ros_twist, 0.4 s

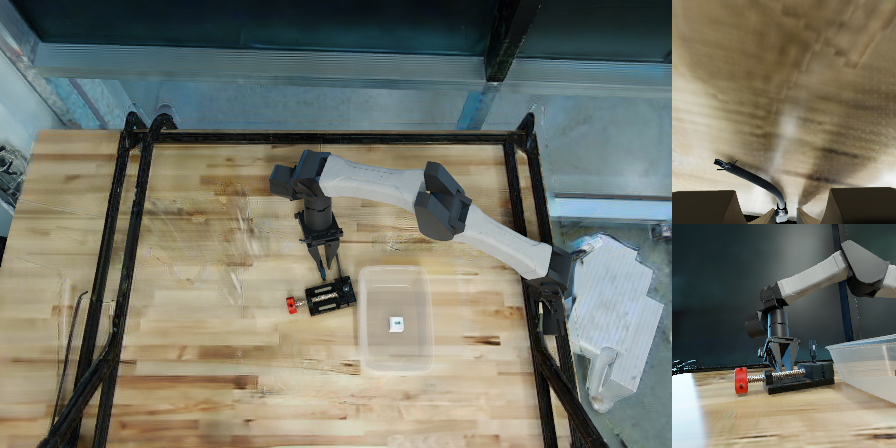R 465 -47 15, 0 44 -90, -96 -24 -11, 18. Camera 447 294 1083, -1 -38 -93, -100 0 1

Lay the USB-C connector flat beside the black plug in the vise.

twist: {linear: {x: -0.006, y: -0.006, z: 0.086}, angular: {x: -0.45, y: -0.23, z: 0.01}}
gripper: {position: 0.018}
